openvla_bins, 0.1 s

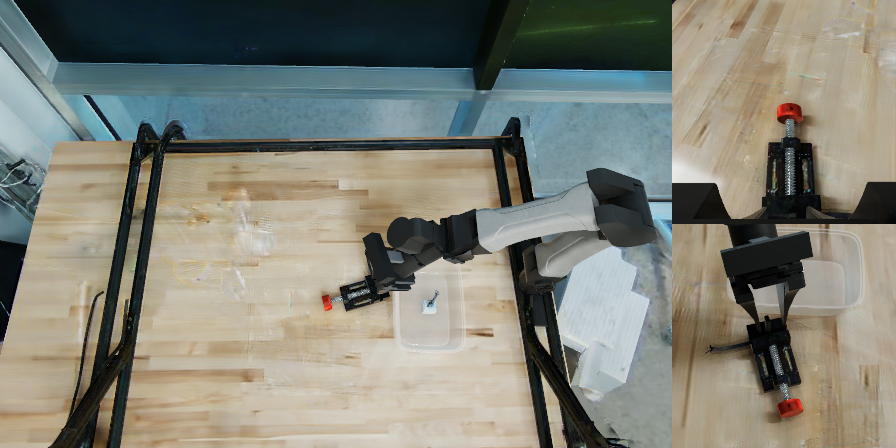R 94 127 1043, -67 48 57, -28 -87 40, 33. Camera 1076, 0 -40 -92

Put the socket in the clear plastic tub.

128 129 128 128 128 127 118
